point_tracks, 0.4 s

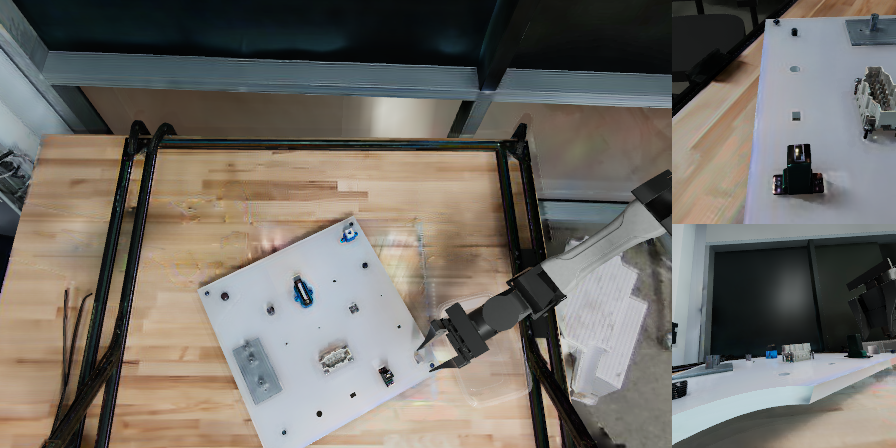R 181 263 952, -80 57 21, -47 -80 37, 42. Camera 1052, 2 -38 -93
0: (481.0, 326.3, 0.927)
1: (437.1, 372.8, 0.940)
2: (419.9, 344.0, 0.963)

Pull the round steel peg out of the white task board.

0: (466.9, 326.4, 0.889)
1: (412.9, 363.9, 0.913)
2: (401.9, 332.0, 0.936)
